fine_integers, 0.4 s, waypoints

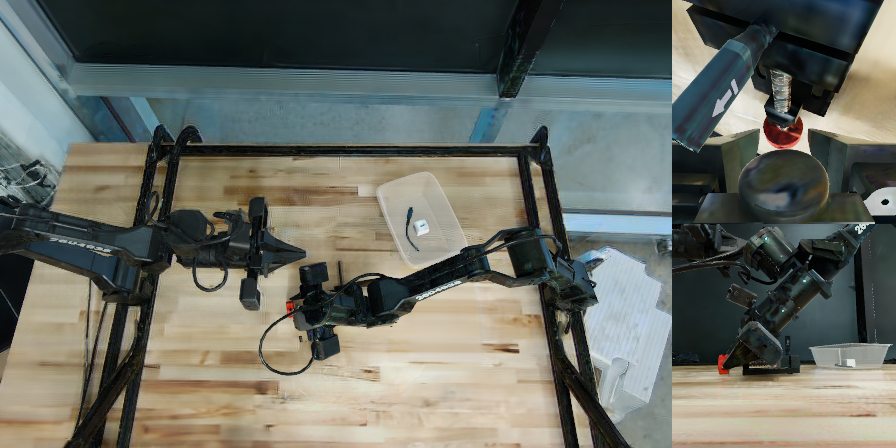R 563 40 32, 72 -18 -67, -17 89 -41, 42. Camera 467 297 1029, 1 -42 -91, -100 -2 -1
56254,3971,3163,-4107,23119,-4218,4239

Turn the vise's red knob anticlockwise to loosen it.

56902,3909,2503,-4128,23104,-4238,4254
